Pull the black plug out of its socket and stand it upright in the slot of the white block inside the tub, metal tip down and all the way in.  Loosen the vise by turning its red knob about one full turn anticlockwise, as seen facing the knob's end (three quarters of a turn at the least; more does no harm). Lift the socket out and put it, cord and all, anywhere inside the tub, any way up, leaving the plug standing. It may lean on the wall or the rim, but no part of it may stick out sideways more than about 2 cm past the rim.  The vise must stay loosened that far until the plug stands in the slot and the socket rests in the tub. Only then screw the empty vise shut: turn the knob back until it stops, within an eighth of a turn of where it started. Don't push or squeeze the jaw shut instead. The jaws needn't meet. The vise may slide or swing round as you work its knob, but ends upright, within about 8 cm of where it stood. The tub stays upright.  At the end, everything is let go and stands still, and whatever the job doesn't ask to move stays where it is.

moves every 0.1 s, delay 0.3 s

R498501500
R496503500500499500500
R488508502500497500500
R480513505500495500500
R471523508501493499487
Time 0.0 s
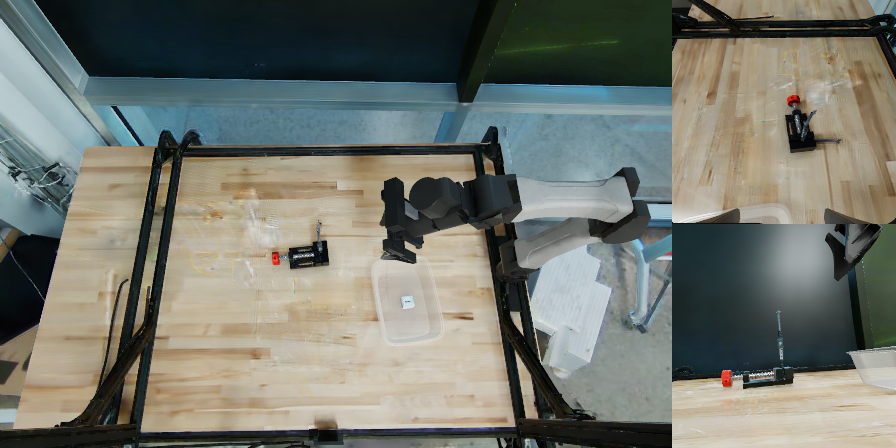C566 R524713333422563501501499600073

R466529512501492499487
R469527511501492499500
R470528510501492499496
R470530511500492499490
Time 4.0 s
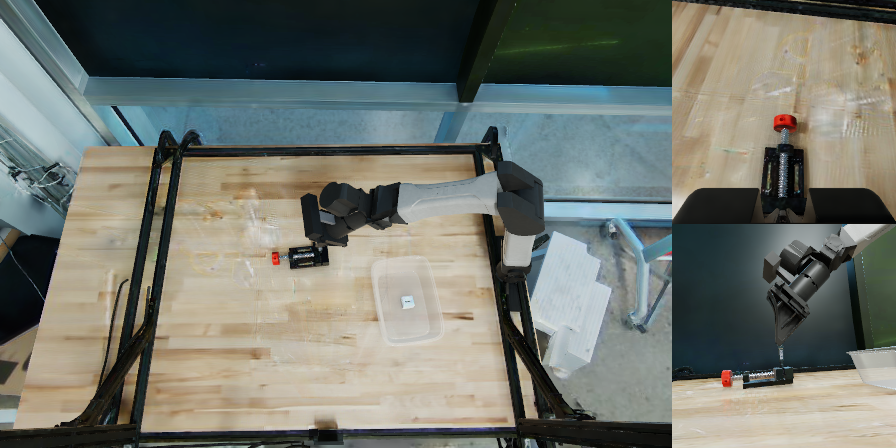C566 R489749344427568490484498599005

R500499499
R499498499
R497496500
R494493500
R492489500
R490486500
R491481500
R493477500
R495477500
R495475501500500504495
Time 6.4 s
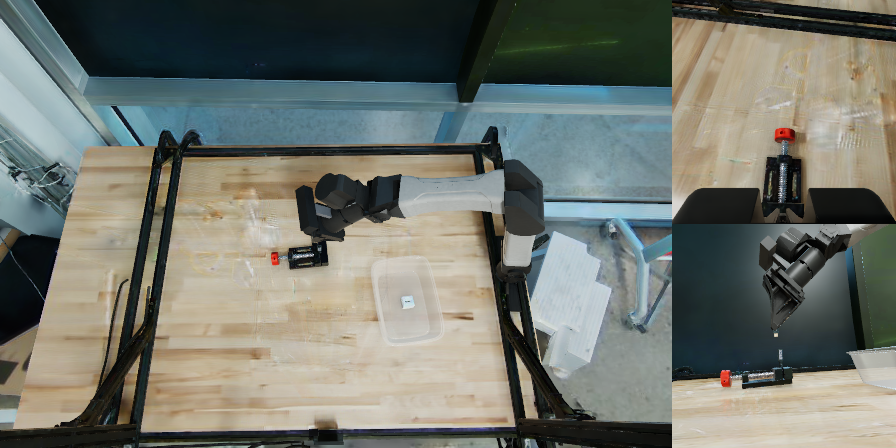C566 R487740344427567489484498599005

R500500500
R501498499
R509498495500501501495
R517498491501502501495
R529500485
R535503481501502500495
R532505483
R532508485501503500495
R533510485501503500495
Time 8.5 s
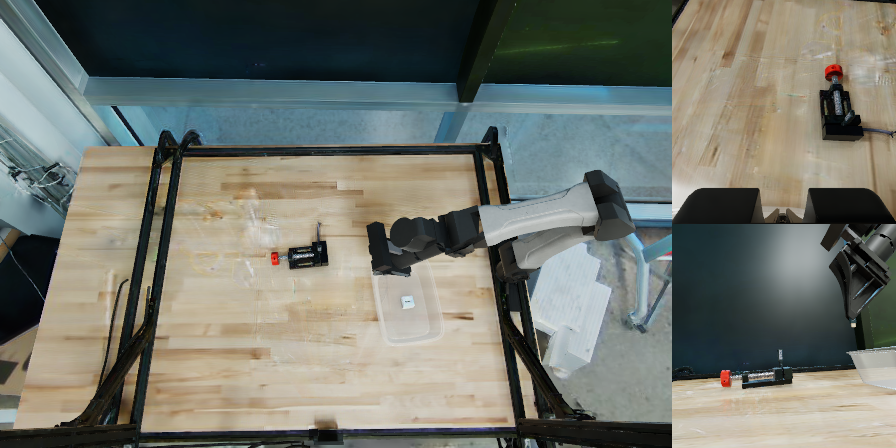C566 R526741322427567489484499599005

R524527492502503498495
R517526495502503499495
R512524497502503500495
R509521497501503501495
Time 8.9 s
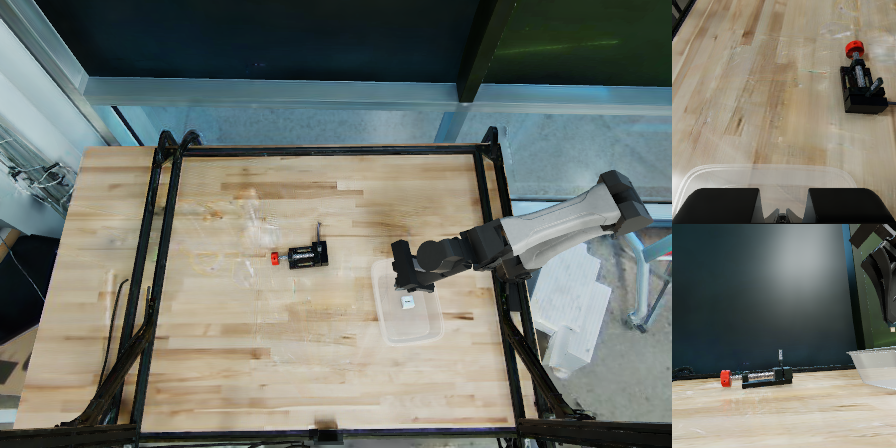C566 R537746315428568488484500599005

R505515499501503501495
R503513500
R502513501501502501495
R503515501
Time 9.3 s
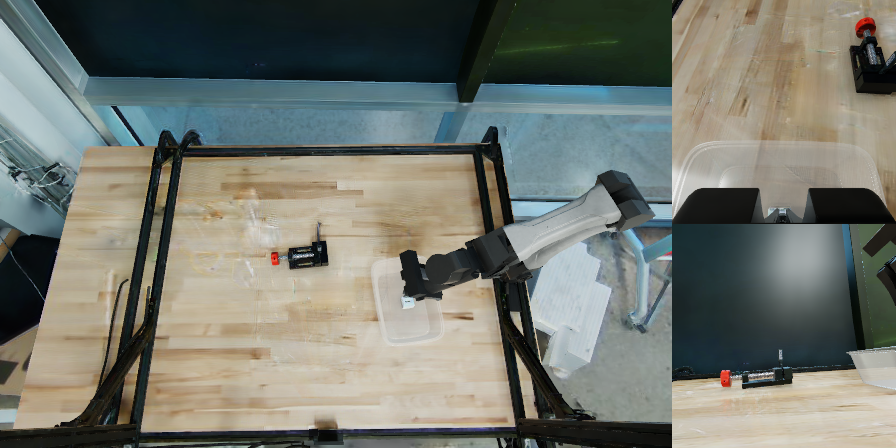C566 R541752313429569489484500599005

R504516501502500499495
R504515501
R503512501
R503513501
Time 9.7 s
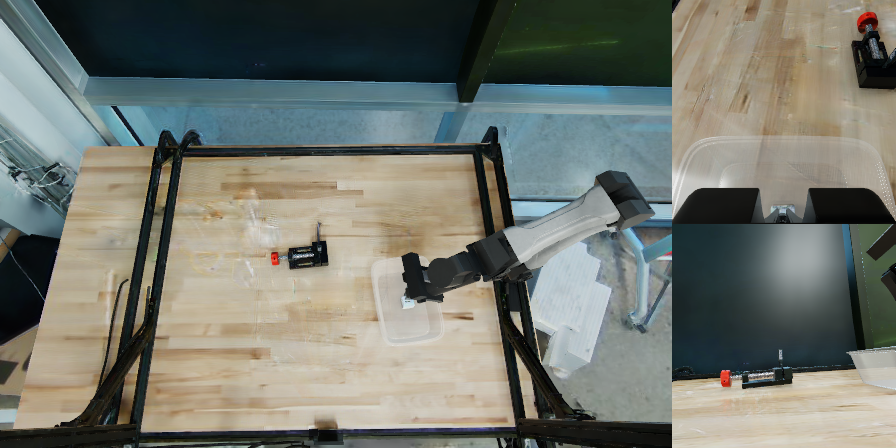C566 R542754313429569489484500599005

R503512502
R503511503
R502510503
R502509503
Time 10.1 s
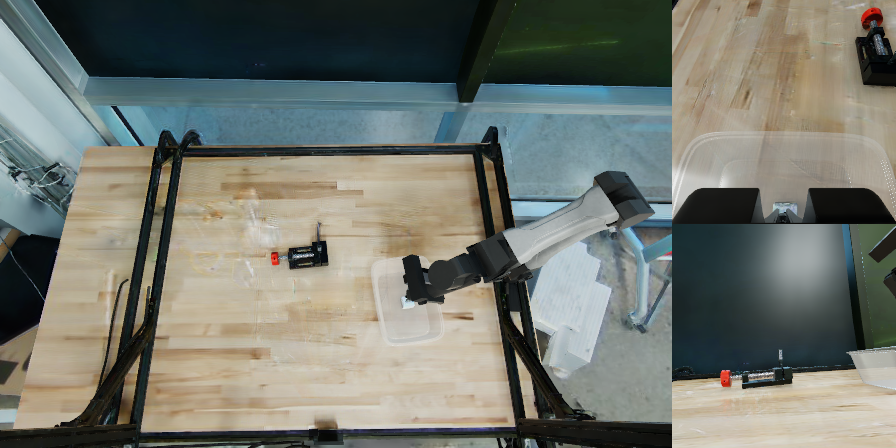C566 R543755312429569488484500599005

R501509503
R502509503
R502508502
R501505501
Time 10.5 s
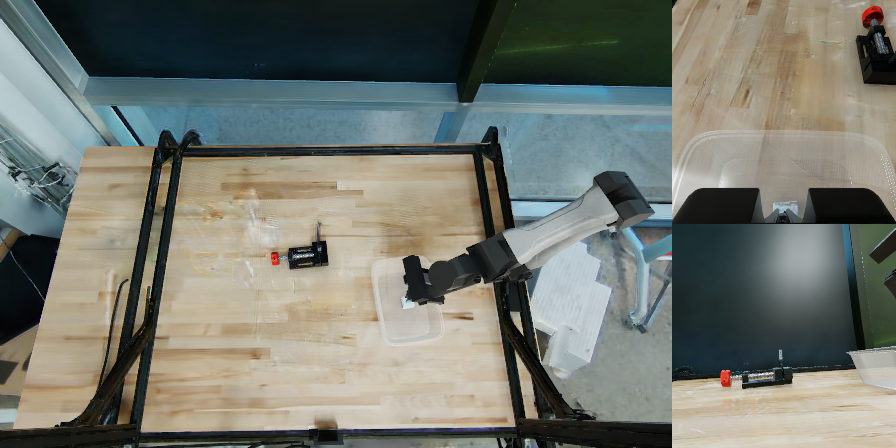C566 R543755313429569489484499599005

R499503501
R499502501
R500502501
R501502501
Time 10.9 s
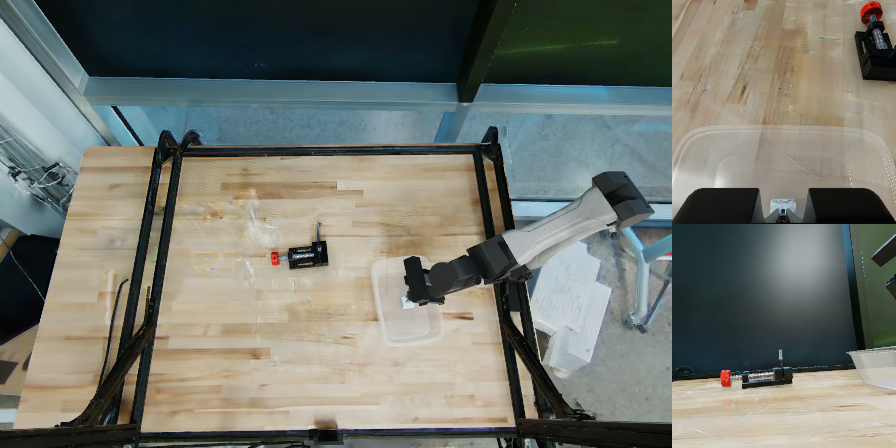C566 R543757313428569490484498599005

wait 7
R501501500
R501502500
R501504500500500499495
R500505500
R499504500
R498503499
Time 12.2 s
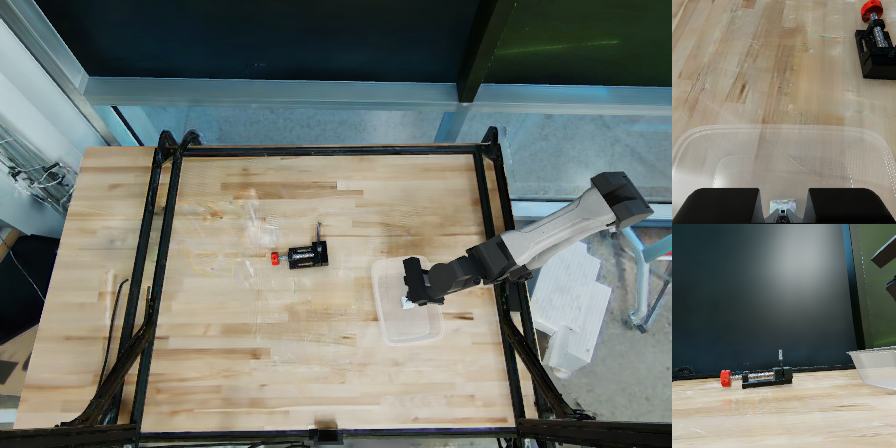C566 R544758313429570490484498599005

R498501499
R498500498
R498499499
R498498499
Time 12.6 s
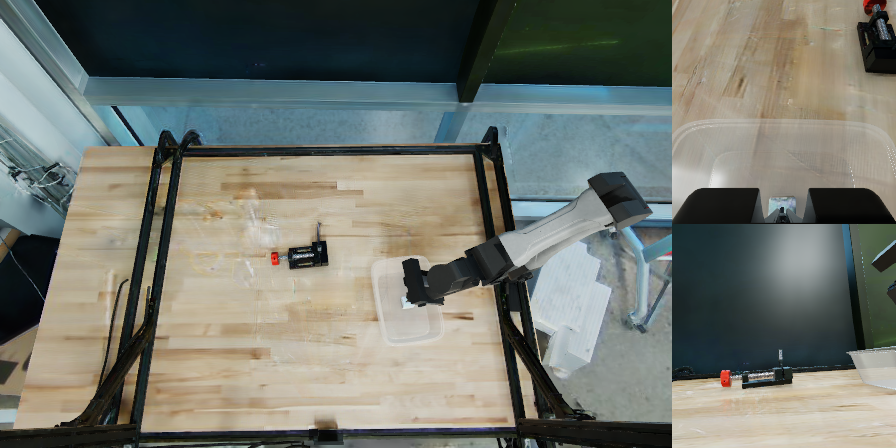C566 R544760313430571491484498599005

R498498499
R498498499
R499499499
R499499499
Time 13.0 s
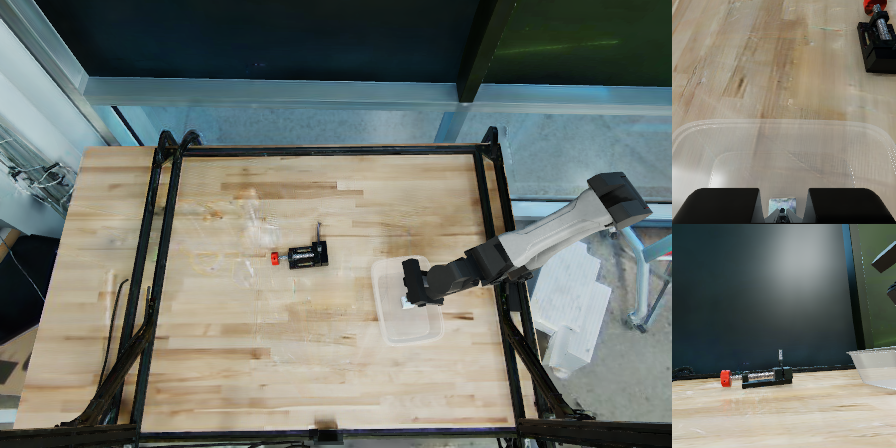C566 R544760313430571490484498599005

hold
hold
hold
hold
hold
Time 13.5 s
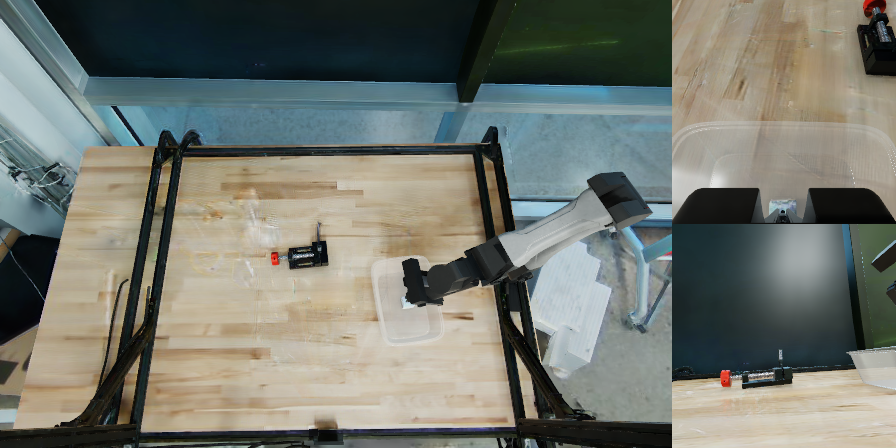C566 R543760313429570490484498599005

R500500500
R499501501
R499502501
R499503502500501500495
R500504502
R500505501
R500505501
R500505501
R500505501
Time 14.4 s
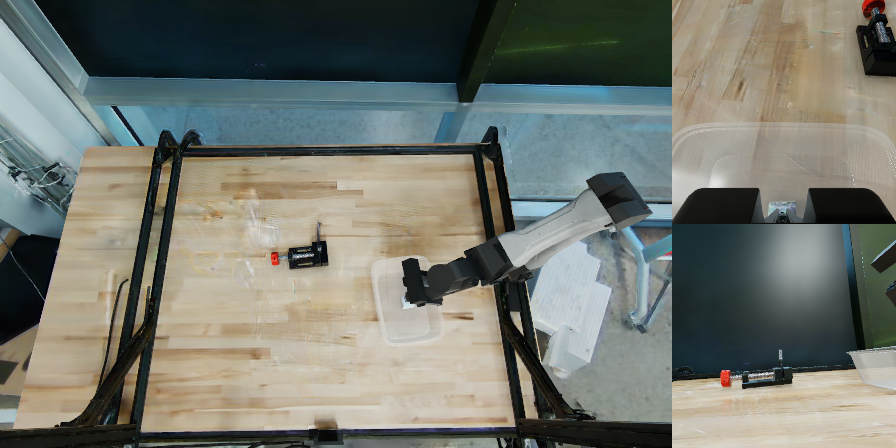C566 R543760313429570490485498599005

R500504501
R500503501
R500502501
R500502501
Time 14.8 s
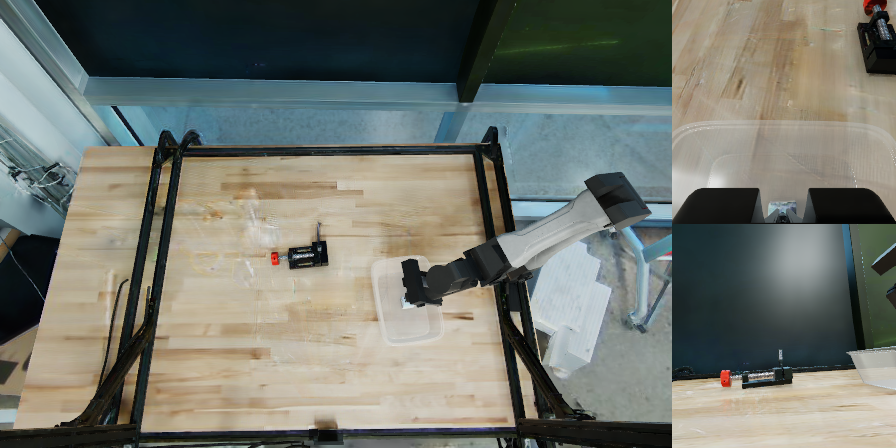C566 R543761313429570490485498599005

R500502501
hold
hold
hold
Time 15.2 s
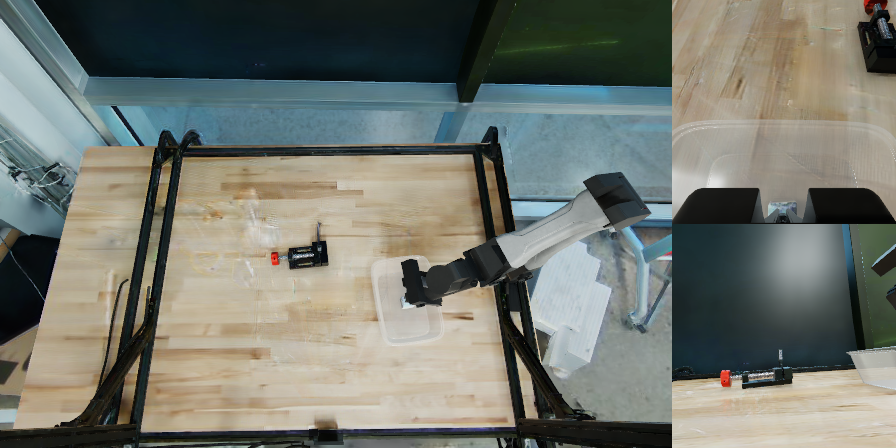C566 R543762313429570491485498599005

hold
R500502500
R500503500
R500503500500500500540
R501503500500500499540
R502503501501500499540
R501501500500500499522
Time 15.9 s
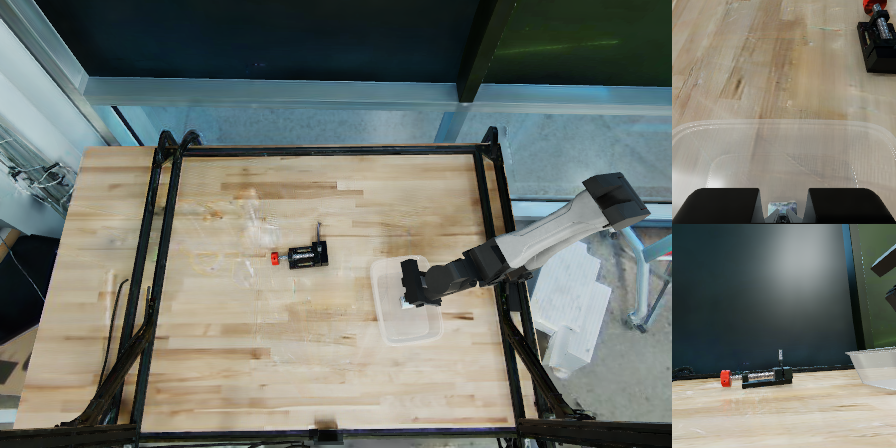C566 R543762313429569491485498599010

hold
hold
hold
hold
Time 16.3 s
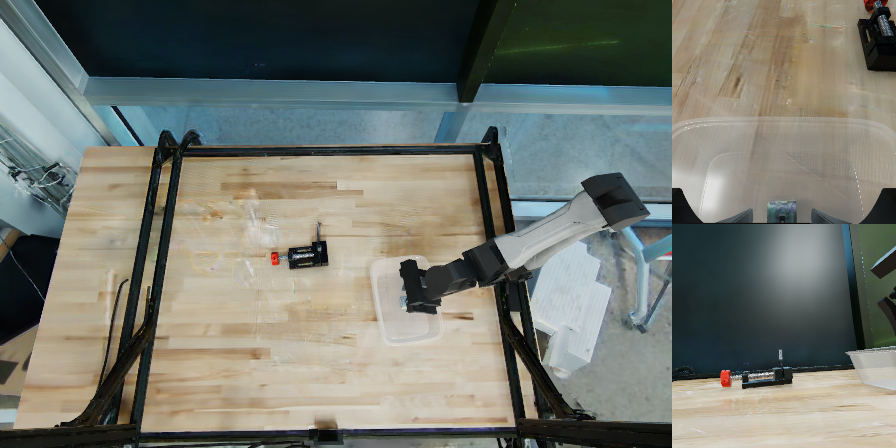C566 R543763313429570491485498599053

hold
R501498500
R500496500
R501494501
R501491501501500499500
R503482501501500499500
R504471501501500499500
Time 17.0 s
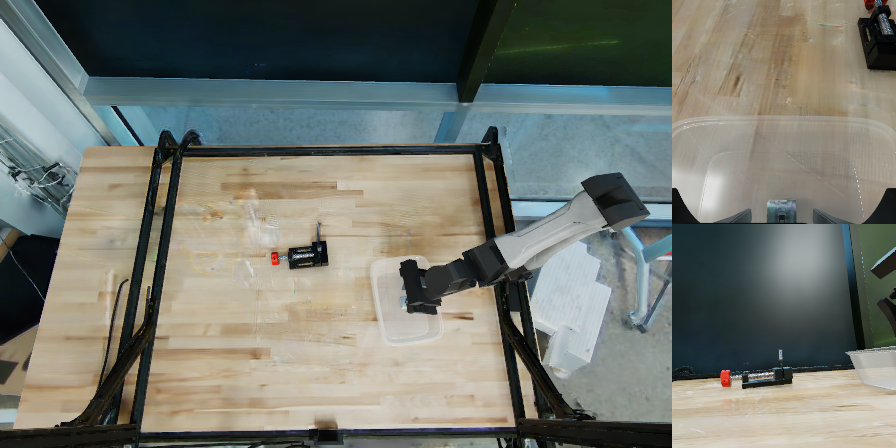C566 R544763314430571491485498599053

R503454500
R503444500501499500500
R496442501501498500500
R490446502502498501500
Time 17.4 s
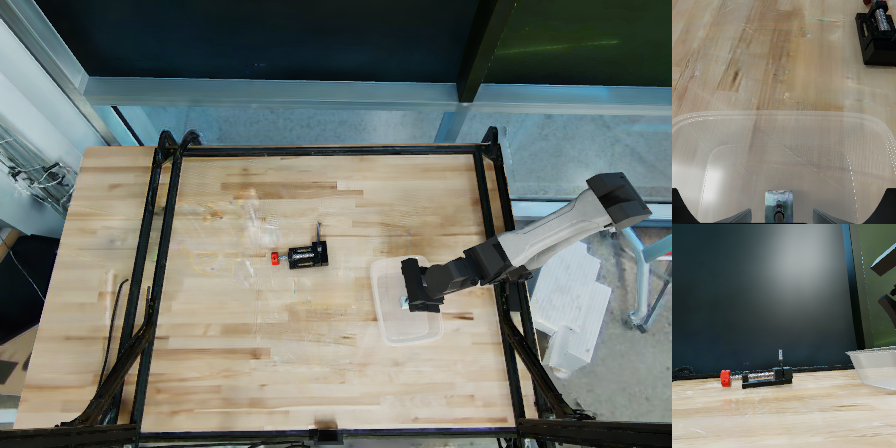C566 R545757314431572492485497599053

R480464507504498501500
R472480511506497500500
R471491511507497500500
R466495512507497501500
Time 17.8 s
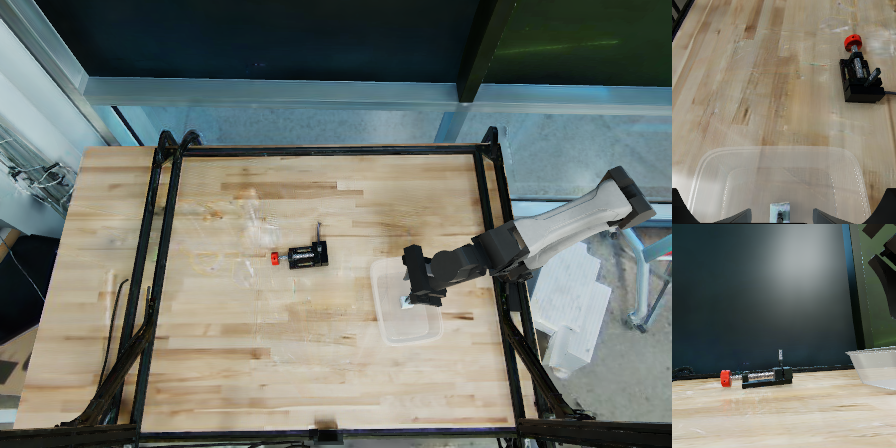C566 R539739314427568492486497599053

R461493511507496503500
R453491512507497505500
R449491512507497506500
R448491512507497507500
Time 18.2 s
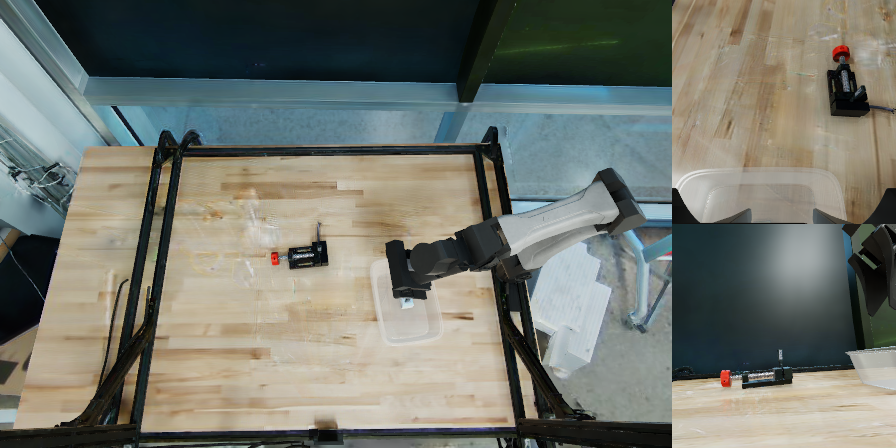C566 R531740319431572497486491599053

R448491513507497507500
R448492513507497507500
R448492514508497507500
R449492513508497507500
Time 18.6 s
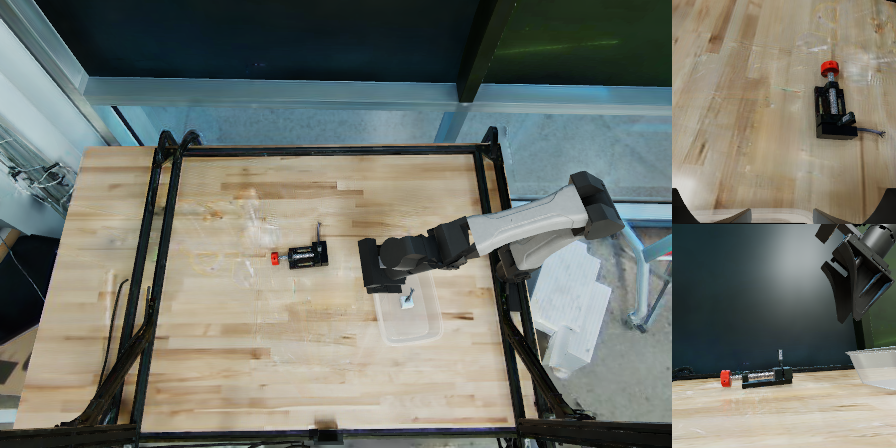C566 R517742324431572501486485598053

R449493514508497506500
R449493515508498506500
R449494516508498505500
R450495517509498505500
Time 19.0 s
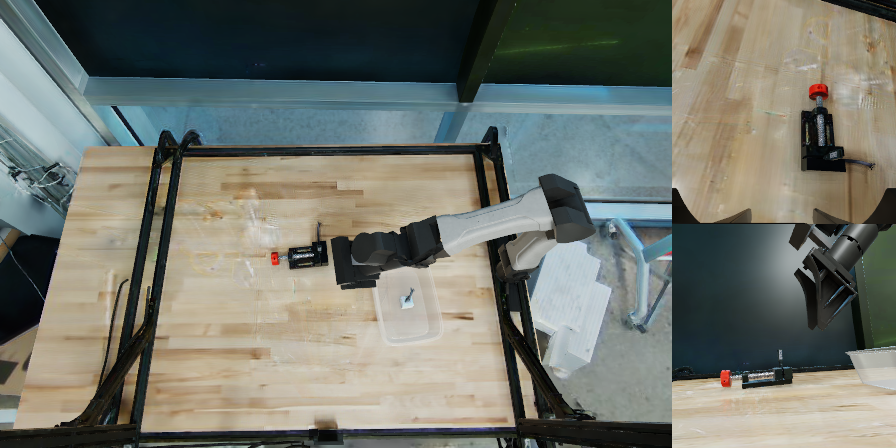C566 R504744328430571504485479597053

R450495517509499505500
R452495517509499505500
R452497516510499505500
R451498516510499506500
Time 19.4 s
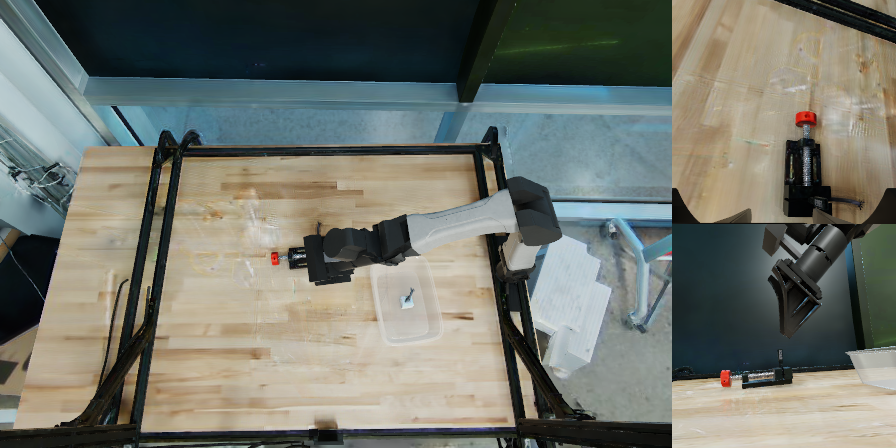C566 R489746333429570507484473595053

R452499515510500506500
R455506513511500507500
R457512511513500507500
R464512509512500507500
